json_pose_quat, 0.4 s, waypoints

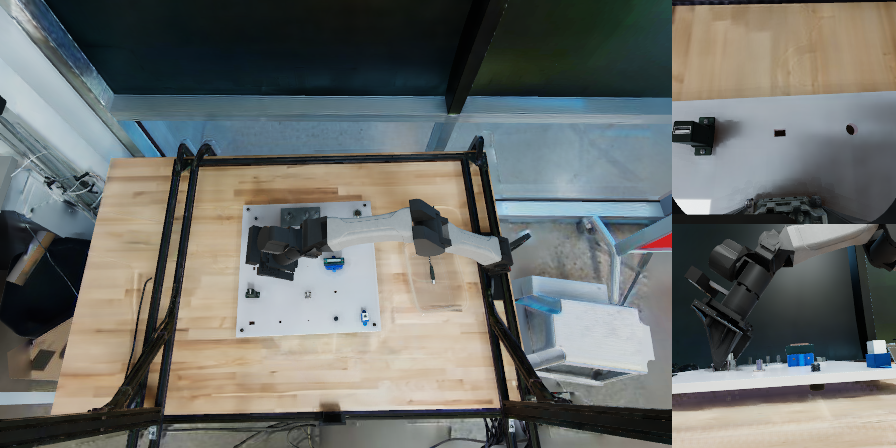R 594 1 46, 59 -1 -81, -3 -100 0, 60. Camera 439 317 1078, 0 -39 -92, -100 2 -1
{"arm": {"position": [0.594, 0.001, 0.046], "rotation": [0.004, 0.951, -0.012, 0.310], "gripper": 0.060}}

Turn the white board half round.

{"arm": {"position": [0.595, -0.017, 0.088], "rotation": [0.041, 0.927, -0.163, 0.336], "gripper": 0.021}}
